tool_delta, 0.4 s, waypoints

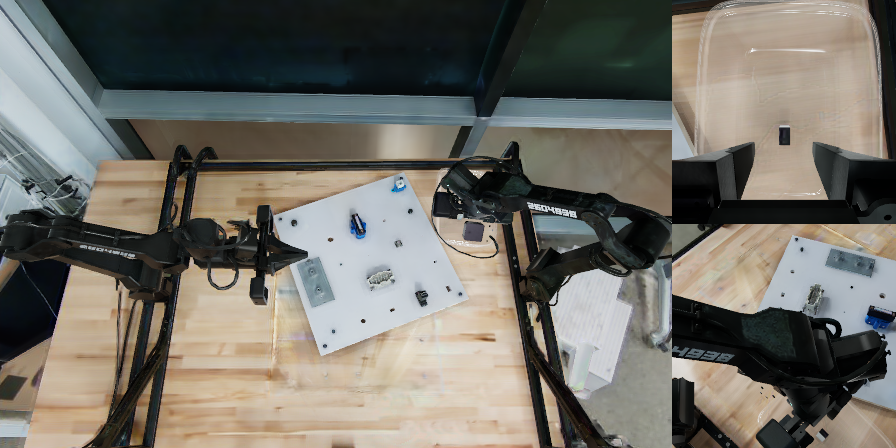R 326 998 494, 3 94 35, 99 1 -11, 48. Camera 1065, 0 91 42, 100 0 0

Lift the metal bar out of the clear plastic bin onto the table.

R500500528500500500452
